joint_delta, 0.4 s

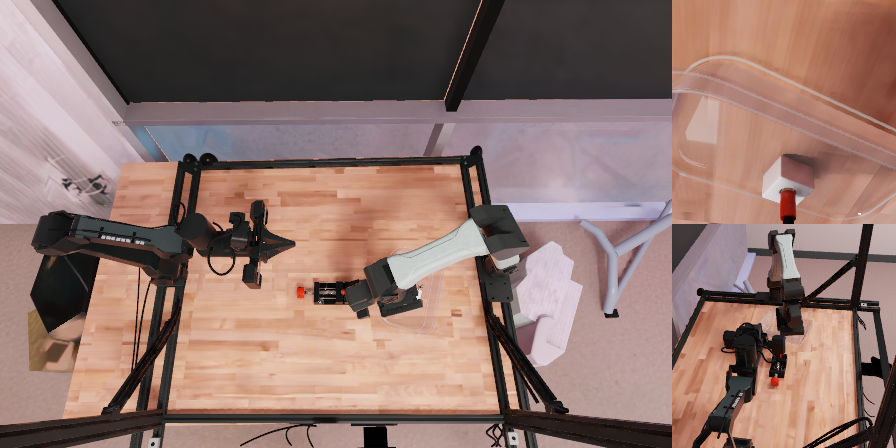R joints 17 114 83 -78 -1 5, 235 80 79, -31 -7 -95, 20 -98 1, 51. Camera 452 314 1067, -1 -39 -92, -100 1 0

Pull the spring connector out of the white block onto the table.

R497521472547499497487
